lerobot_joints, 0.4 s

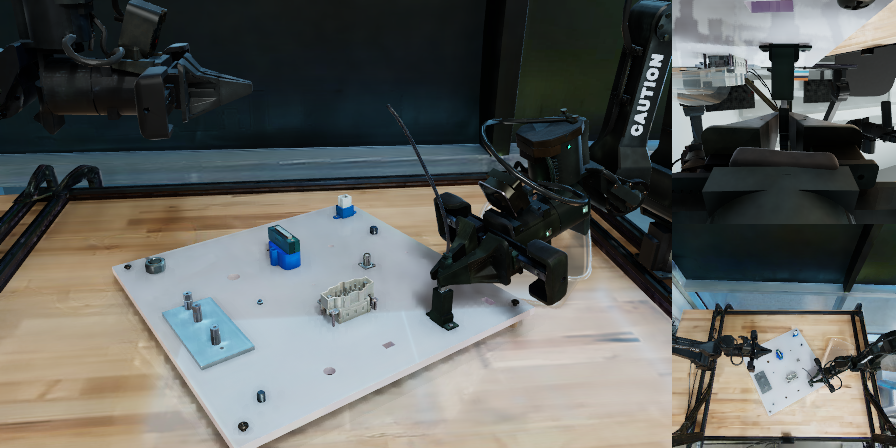R joints 9 93 8 71 -13 -4, 335 94 94, 89 38 -25, -39 92 1, 7. Camera 512 630 428, -10 -89 -44, -99 11 0
{"j1.pos": 9.3, "j2.pos": 93.2, "j3.pos": 8.3, "j4.pos": 71.0, "j5.pos": -13.1, "j6.pos": -3.6, "grip.pos": 9}

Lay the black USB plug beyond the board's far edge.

{"j1.pos": 5.7, "j2.pos": 86.6, "j3.pos": 9.9, "j4.pos": 63.3, "j5.pos": -20.2, "j6.pos": -5.1, "grip.pos": 0}
